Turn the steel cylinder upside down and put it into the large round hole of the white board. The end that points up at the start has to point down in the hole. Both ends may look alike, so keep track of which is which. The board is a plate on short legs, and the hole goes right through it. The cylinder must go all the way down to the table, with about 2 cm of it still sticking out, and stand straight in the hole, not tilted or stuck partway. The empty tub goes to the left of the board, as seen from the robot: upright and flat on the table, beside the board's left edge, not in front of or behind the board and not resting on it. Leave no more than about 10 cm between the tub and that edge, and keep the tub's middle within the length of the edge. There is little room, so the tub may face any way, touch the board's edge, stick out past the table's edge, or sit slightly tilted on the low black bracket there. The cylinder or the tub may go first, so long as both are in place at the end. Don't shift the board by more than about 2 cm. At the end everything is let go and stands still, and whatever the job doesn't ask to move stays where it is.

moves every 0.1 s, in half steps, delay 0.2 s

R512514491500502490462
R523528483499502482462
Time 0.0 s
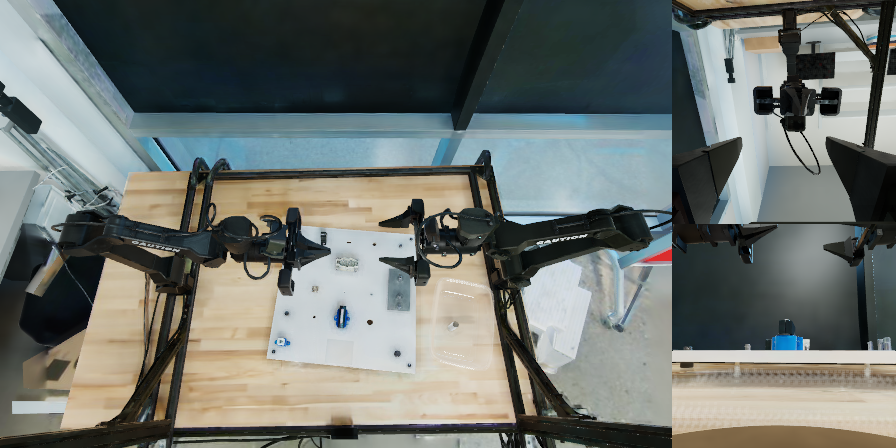C564 R518689331400506503497496400080

R535542474499504472474
R541550470499504468493
R531538479499504476500
R531538479499504476500
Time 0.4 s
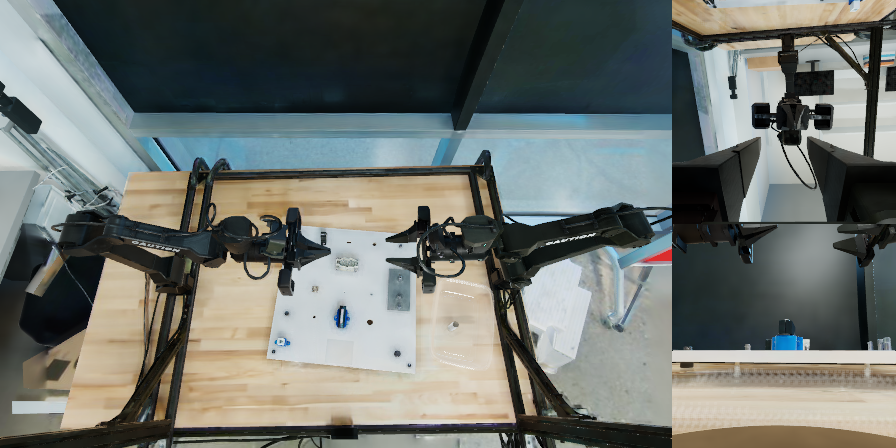C564 R524697326403523505494497400043

R539546472499504470500
R531536479499504476500
R531536481497504474500
R537544474497504468500
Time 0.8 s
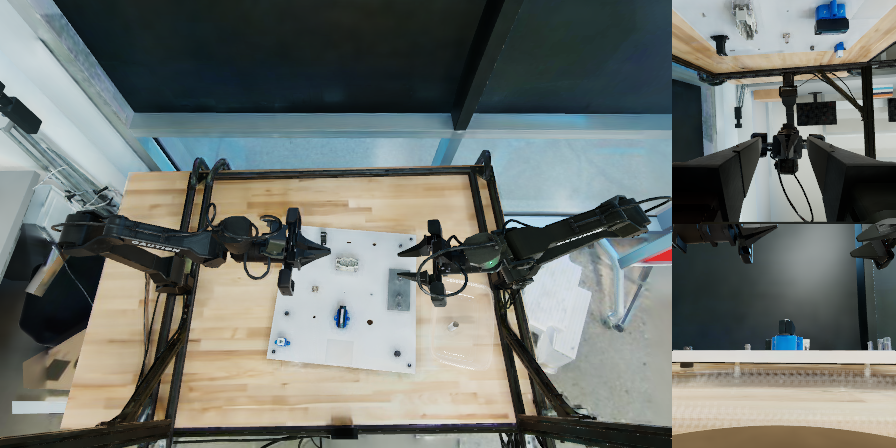C564 R531705322409540507491497400043

R545552468496506462500
R543550470496506462500
R543548472496506462500
R541548472496504462500
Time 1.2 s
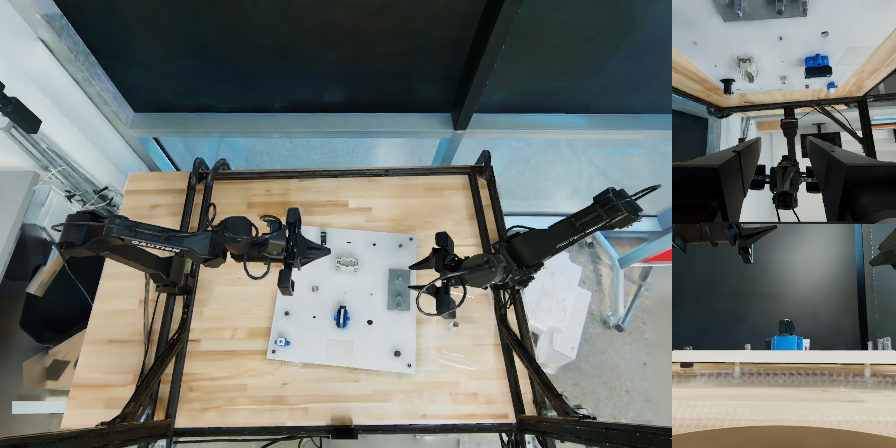C564 R539713316421560508488497401043

R539544474496504462500
R539544474494506460500
R537540476494506462500
R535540476494506462500
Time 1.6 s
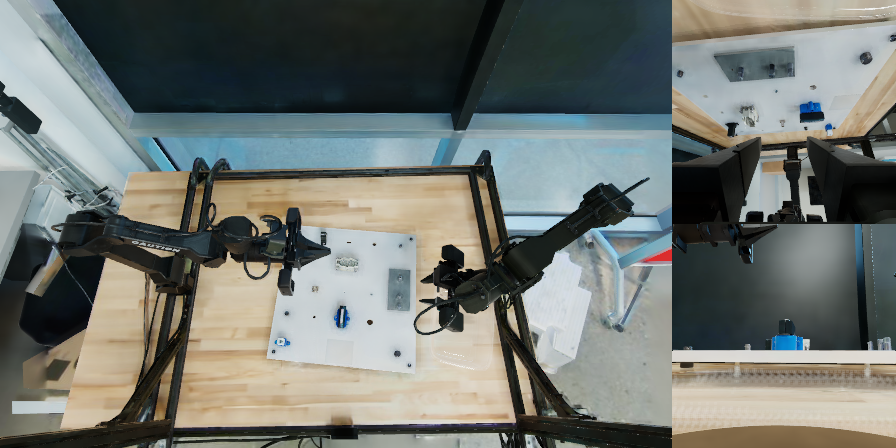C564 R548722311440579509484498401043

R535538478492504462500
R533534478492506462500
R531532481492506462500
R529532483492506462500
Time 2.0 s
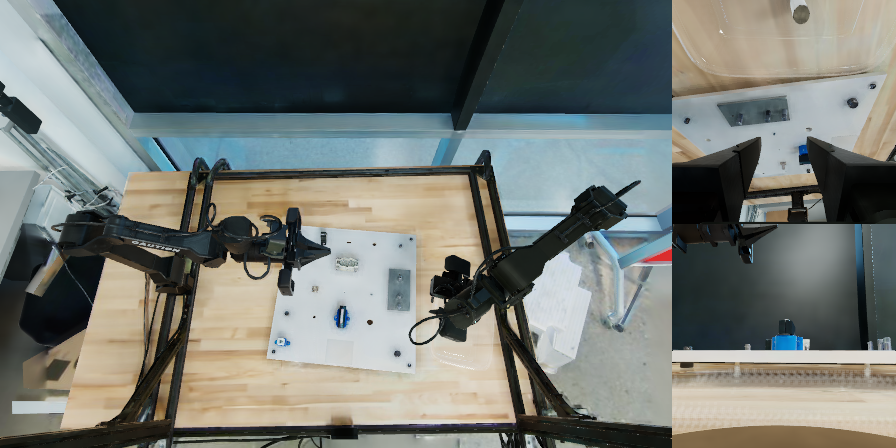C564 R555729306463593506480498402043

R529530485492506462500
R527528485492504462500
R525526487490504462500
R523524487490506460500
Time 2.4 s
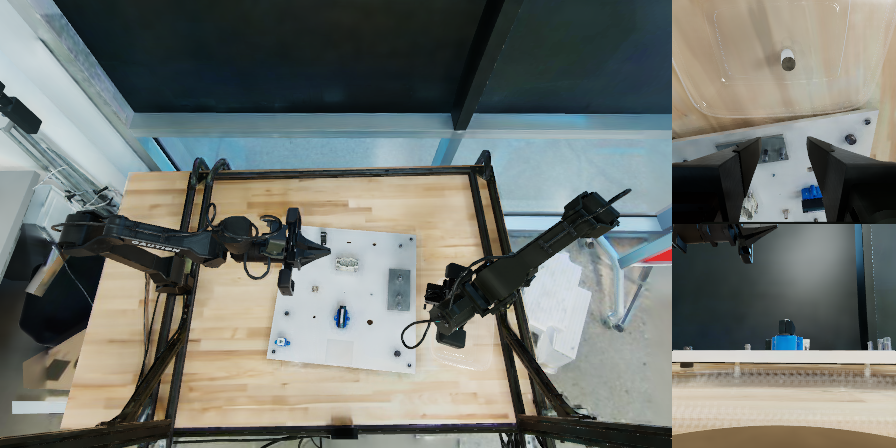C564 R561735302488599503475499403043

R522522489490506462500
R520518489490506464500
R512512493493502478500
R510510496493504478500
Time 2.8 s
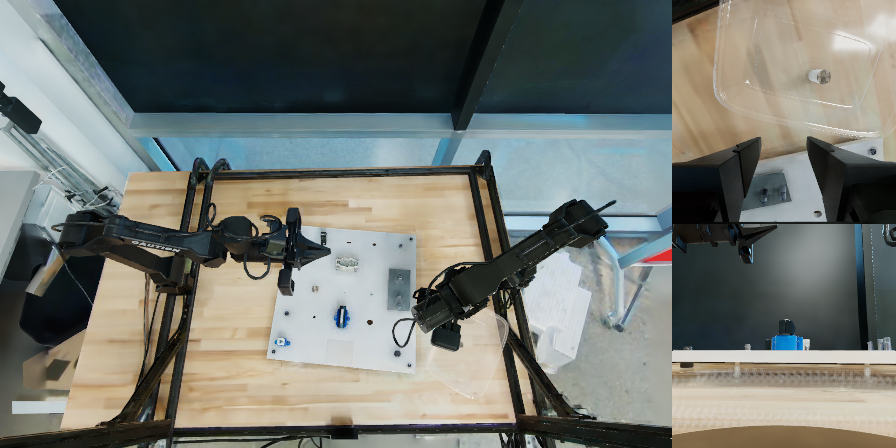C564 R565739300513599495470500405043

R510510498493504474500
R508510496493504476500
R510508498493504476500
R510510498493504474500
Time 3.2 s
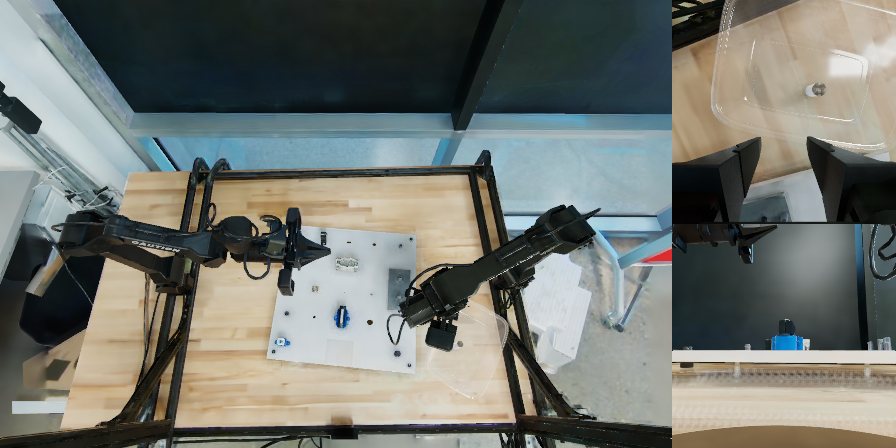C564 R567741299528595490468500405043

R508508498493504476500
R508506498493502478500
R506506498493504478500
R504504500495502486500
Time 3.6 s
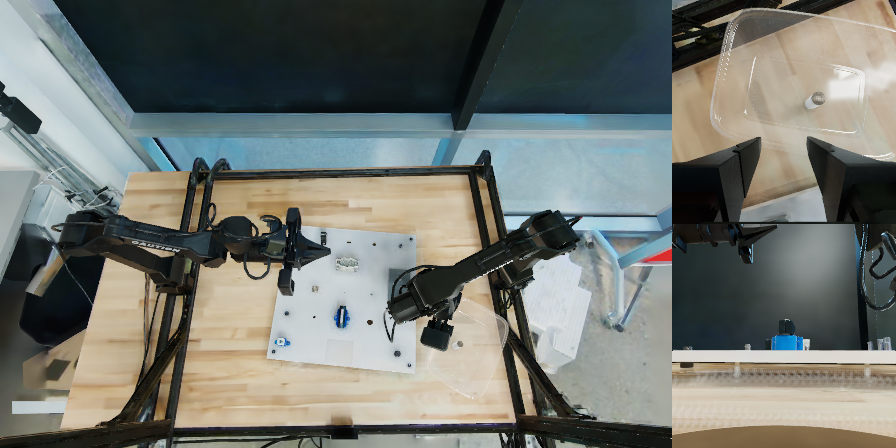C564 R569742298542589484465500406043

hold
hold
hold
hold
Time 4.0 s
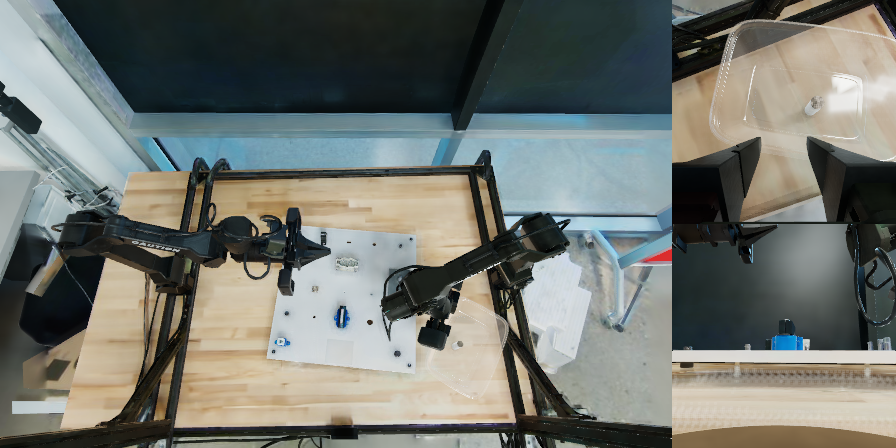C564 R569742298547586482464500407043

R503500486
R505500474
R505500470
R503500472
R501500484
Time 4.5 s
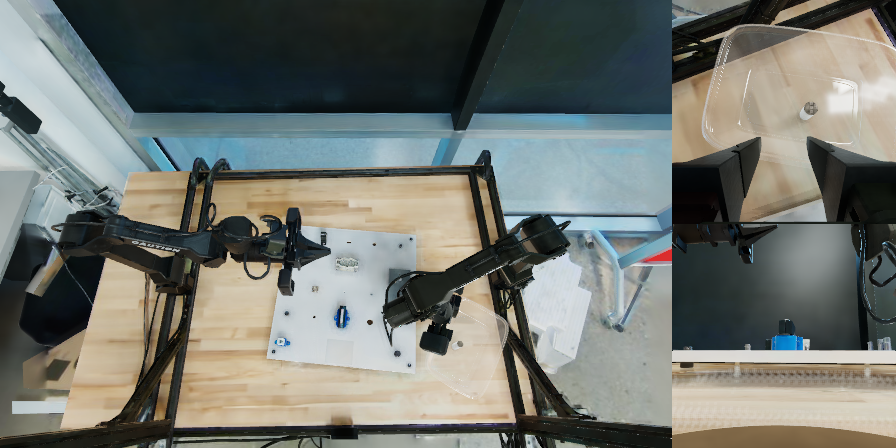C564 R570742294548586482465500406043

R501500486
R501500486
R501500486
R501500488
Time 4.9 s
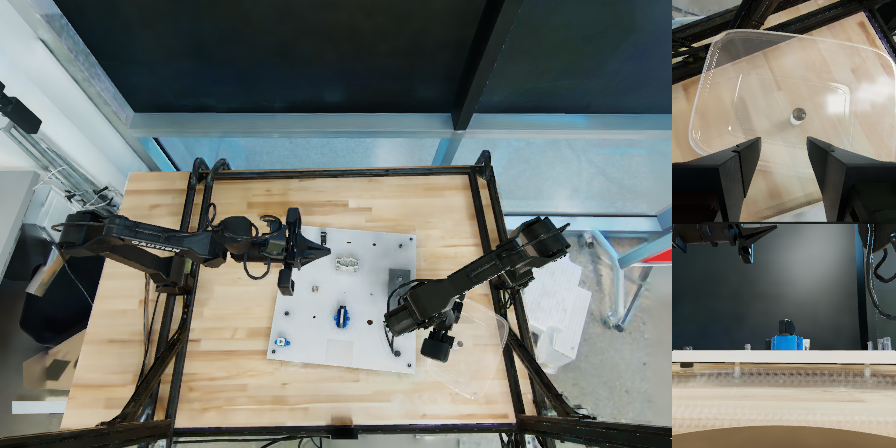C564 R570742291548586483465500406043

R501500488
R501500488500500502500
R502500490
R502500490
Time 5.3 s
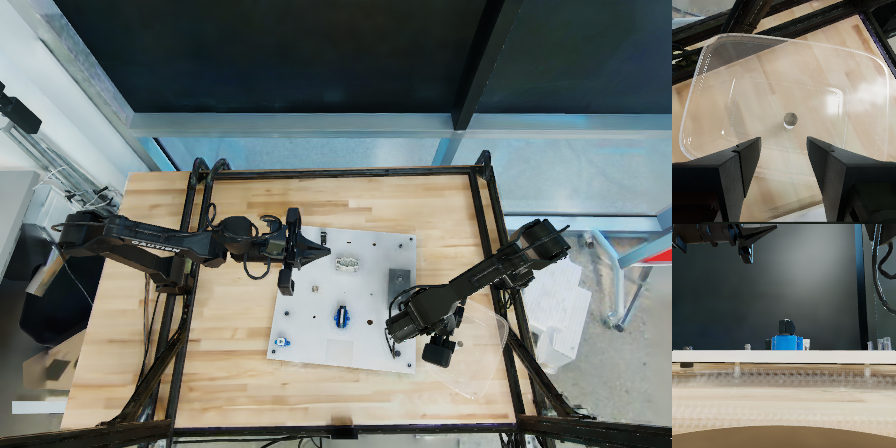C564 R571743289547586483465500406043

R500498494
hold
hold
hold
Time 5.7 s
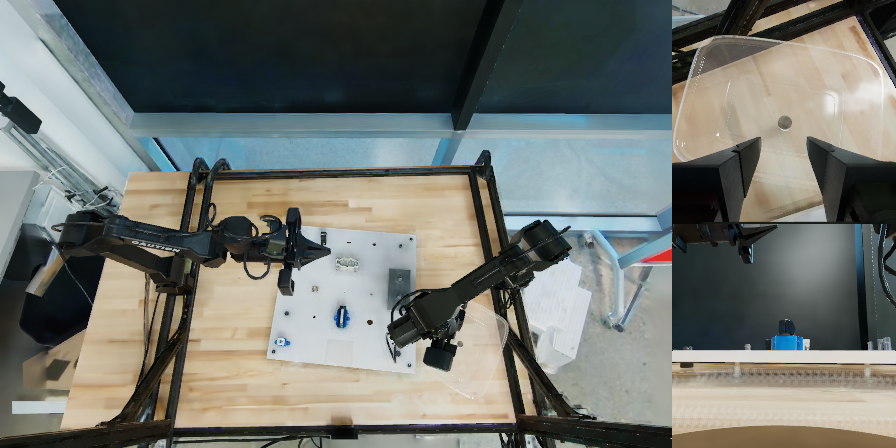C564 R571742287547587483465500406043

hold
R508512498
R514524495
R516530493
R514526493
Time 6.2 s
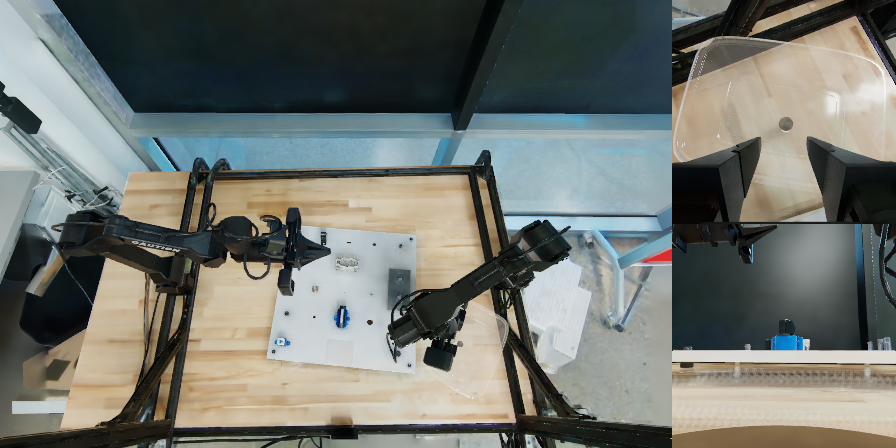C564 R572745287547586483465501406043

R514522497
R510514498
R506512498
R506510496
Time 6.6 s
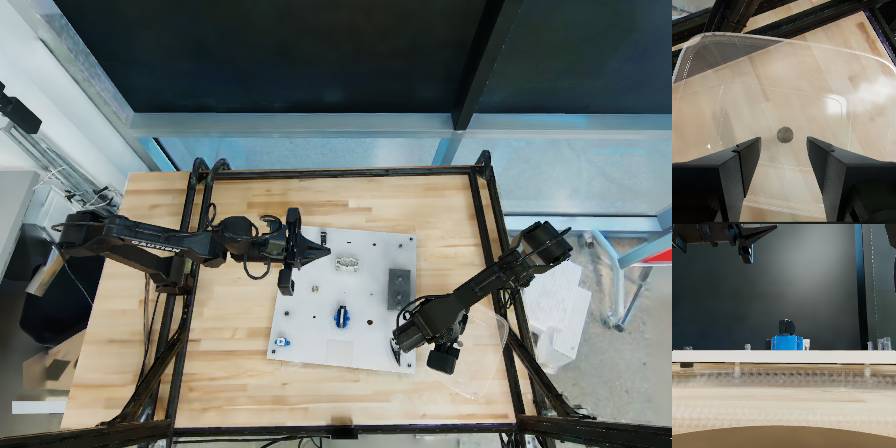C564 R574749286547587483465500406043

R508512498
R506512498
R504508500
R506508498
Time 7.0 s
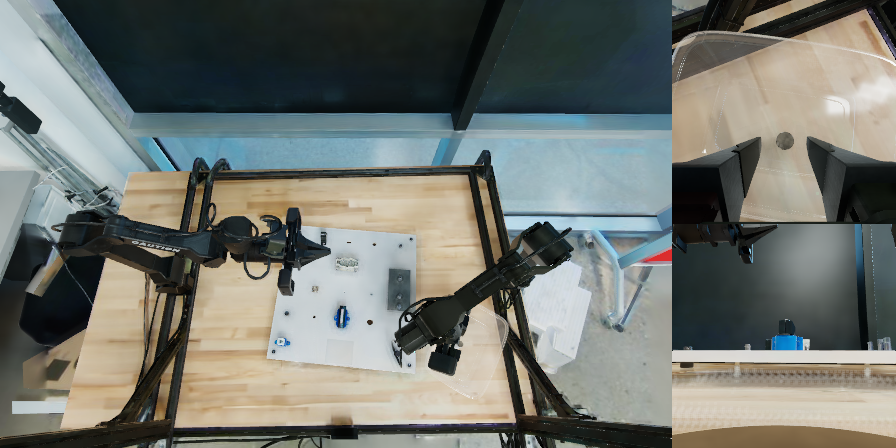C564 R575751285547587483465500406043

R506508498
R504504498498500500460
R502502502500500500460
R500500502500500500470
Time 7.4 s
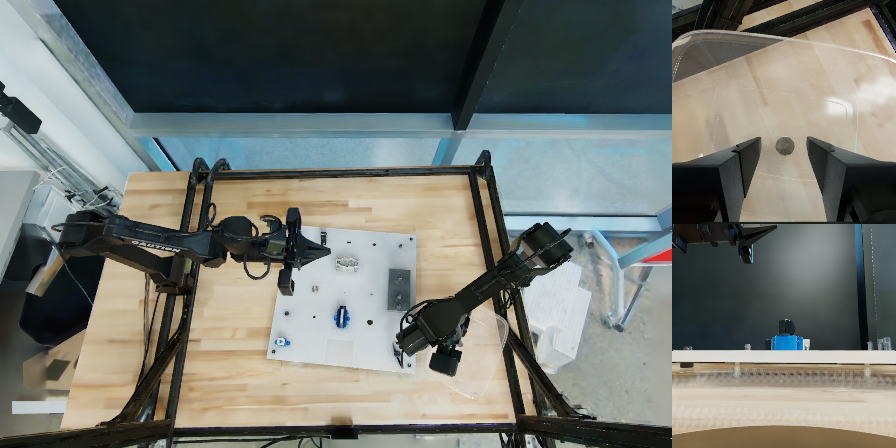C564 R576752285547587482465500406031

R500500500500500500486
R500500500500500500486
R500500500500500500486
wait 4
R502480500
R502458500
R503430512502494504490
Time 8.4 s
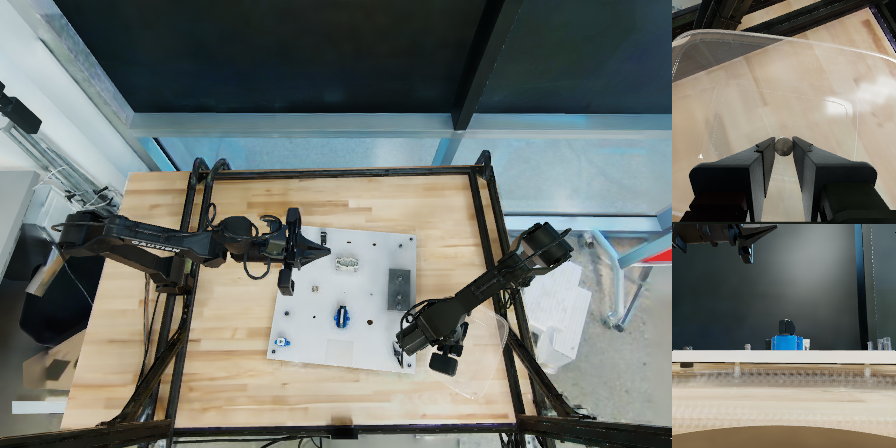C564 R576751285547587482465500406016

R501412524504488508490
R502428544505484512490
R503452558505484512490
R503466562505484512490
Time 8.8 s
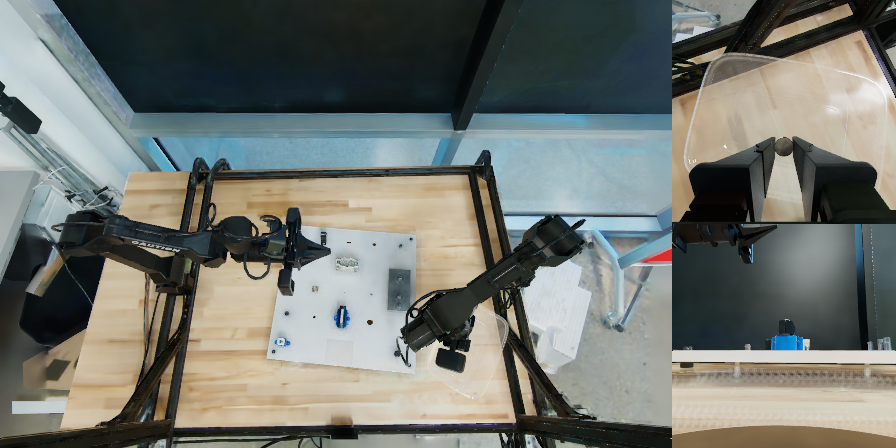C564 R577736290544589487470501404016

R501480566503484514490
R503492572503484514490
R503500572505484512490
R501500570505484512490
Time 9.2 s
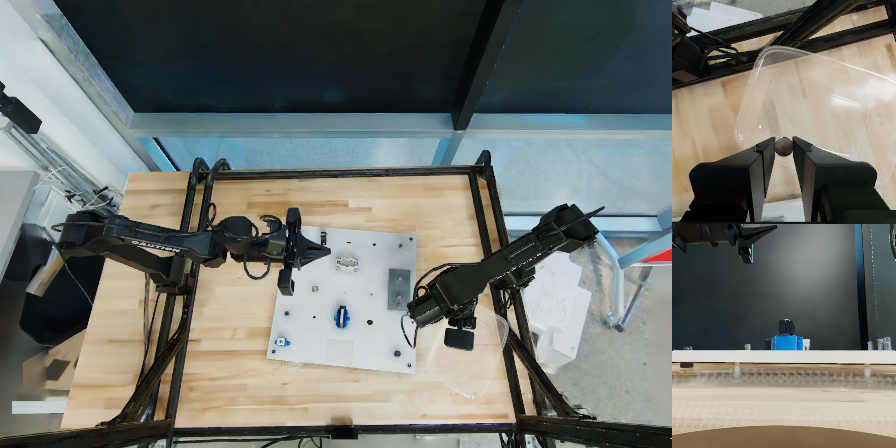C564 R576732303536593493481500402016

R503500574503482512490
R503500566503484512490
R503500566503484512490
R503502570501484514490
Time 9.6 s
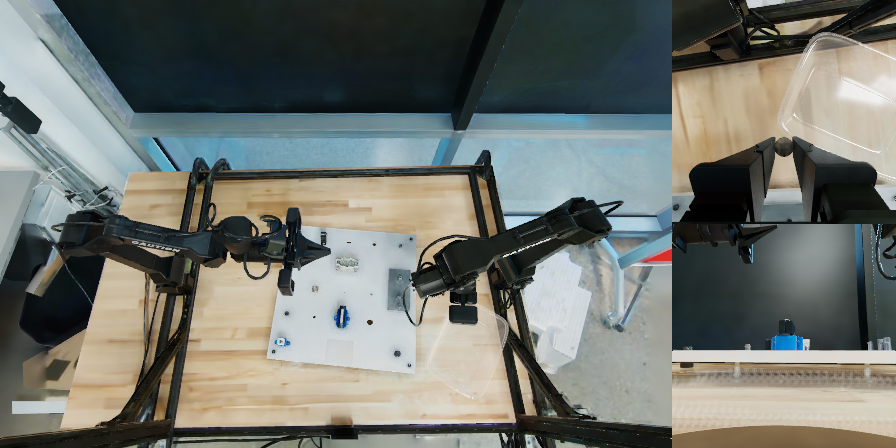C564 R576732317529596498493500400016

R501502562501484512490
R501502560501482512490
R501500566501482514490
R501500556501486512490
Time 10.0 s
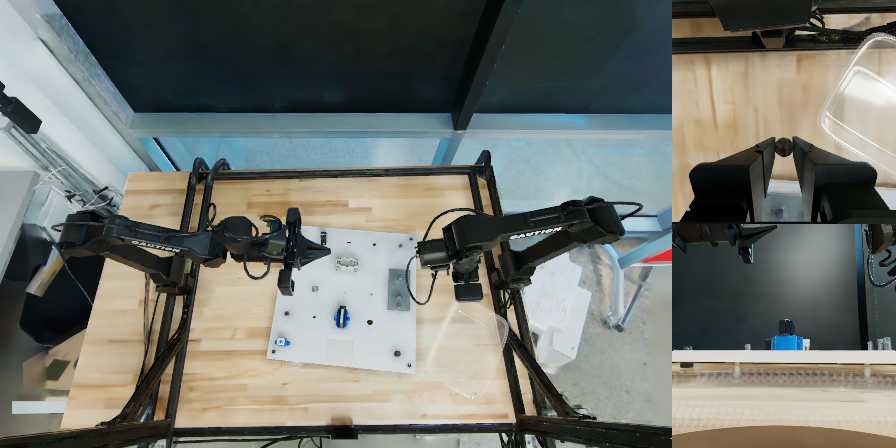C564 R577732330521598501502500400016

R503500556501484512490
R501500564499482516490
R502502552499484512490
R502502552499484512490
